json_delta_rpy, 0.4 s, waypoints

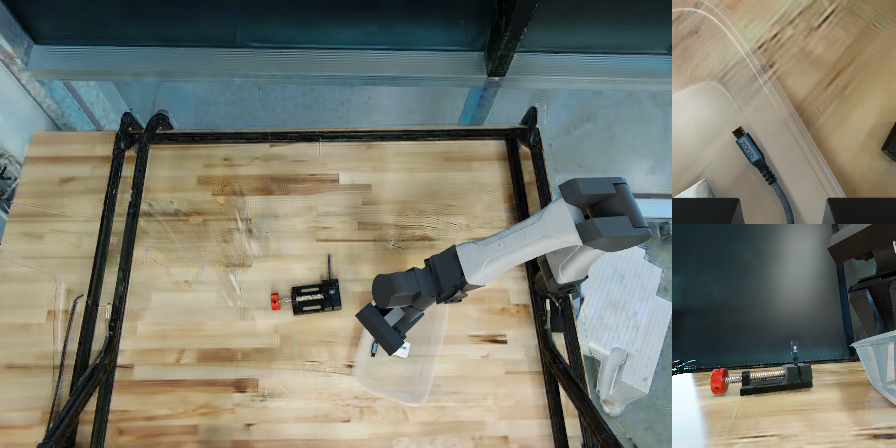R 334 68 17, 43 22 -87, 64 -75 13, 12. Camera 444 312 1067, 0 -40 -92, -100 1 0

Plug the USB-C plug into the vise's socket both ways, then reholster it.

{"arm": {"position": {"x": 0.0, "y": -1.3, "z": -1.0}, "rotation": {"roll": 0.0, "pitch": 0.1, "yaw": -0.3}, "grip": 0.00}}
